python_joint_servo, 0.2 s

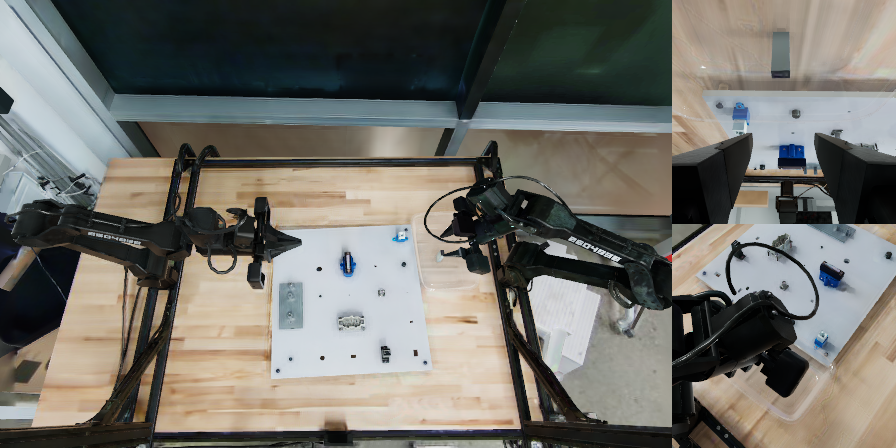R joints -35 39 30 -50 -22 -32, 187 -52 114, 60 3 -80, -6 100 0, 46. Camera 466 316 1010, 0 -43 -90, -100 0 0
arm.servo_j([-0.609, 0.672, 0.523, -0.875, -0.385, -0.558])
arm.gripper.move(0.046)

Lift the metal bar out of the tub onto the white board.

arm.servo_j([-0.629, 0.686, 0.476, -0.867, -0.376, -0.602])
